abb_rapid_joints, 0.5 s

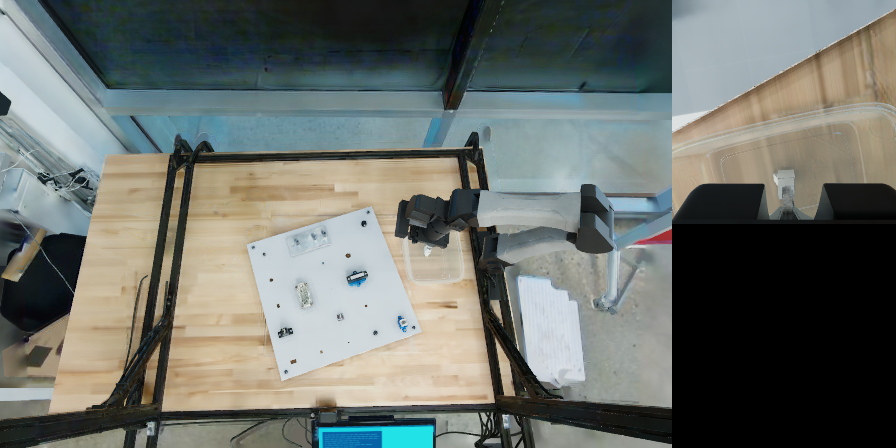R joints -16 67 42 -53 -1 -4, 166 -46 72, 21 -4 -98, -19 -98 0, 7. Camera 435 300 1096, 0 -37 -93, -100 2 0
MoveAbsJ [-15.5,66.6,42.3,-53.4,-1.1,-4.3], vmax, fine, tool0;
g_MoveTo 6.7;

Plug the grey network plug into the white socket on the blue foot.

MoveAbsJ [14.6,63.3,52.8,-59.6,10.0,10.4], vmax, fine, tool0;
g_MoveTo 0.0;
